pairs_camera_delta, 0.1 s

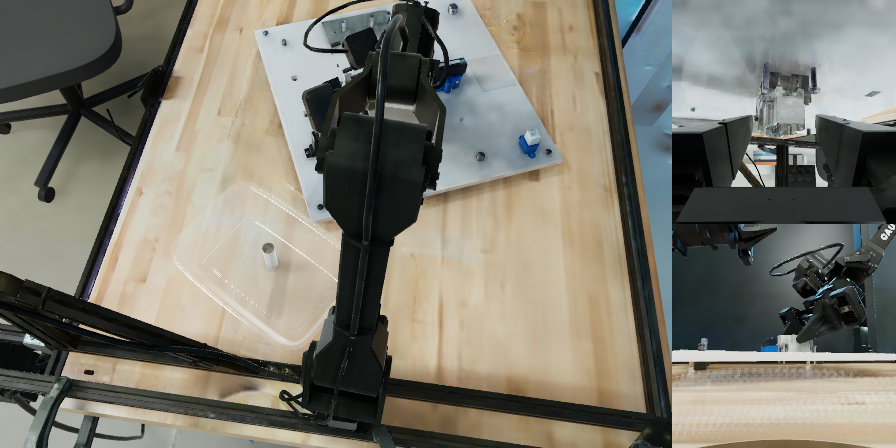R 20 -207 833, -36 -29 89, -88 41 -22, 49. Camera 692, 0 -47 -88

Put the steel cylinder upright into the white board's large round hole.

position x=+0 y=-2 z=-2 rotation rx=+0.4 ry=+0.4 rz=+0.7 grip=+3
